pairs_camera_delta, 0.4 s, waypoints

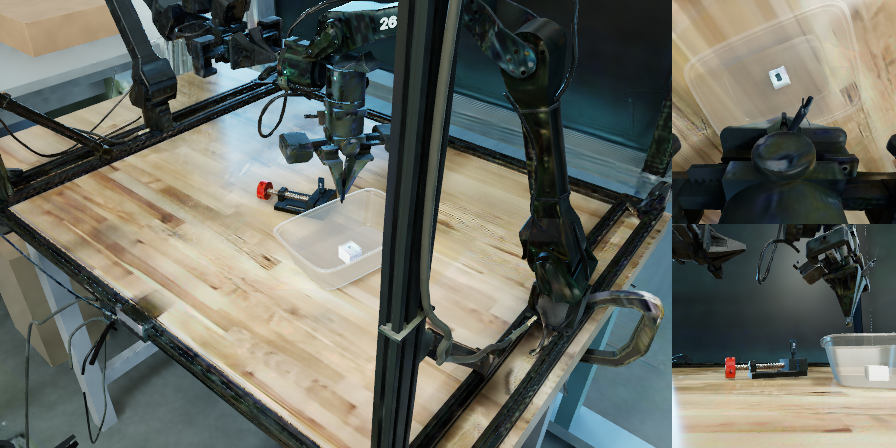R 10 -57 916, -3 86 51, -96 13 -26, 6. Camera 601, 0 -81 -58

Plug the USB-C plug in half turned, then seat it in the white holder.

position x=+10 y=+34 z=-9 rotation rx=-2.6 ry=-11.4 rz=-12.2 grip=-6
